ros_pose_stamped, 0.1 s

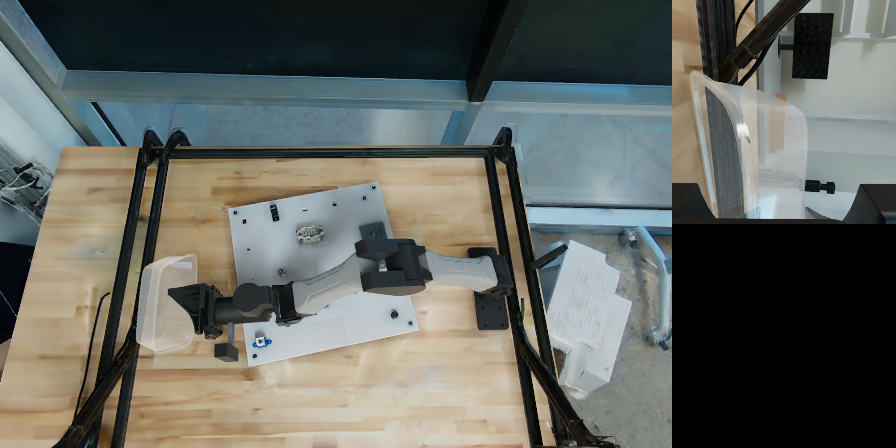R 695 33 109, 100 4 -6, 6 3 100, 38. Camera 381 306 1074, -2 -41 -91, -100 2 2
pose: {position: {x: 0.6946, y: 0.0334, z: 0.1089}, orientation: {x: 0.497, y: 0.533, z: 0.489, w: 0.480}}
gripper: {position: 0.0375}

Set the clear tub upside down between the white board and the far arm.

pose: {position: {x: 0.6812, y: 0.0376, z: 0.1057}, orientation: {x: 0.529, y: 0.584, z: 0.457, w: 0.413}}
gripper: {position: 0.0548}
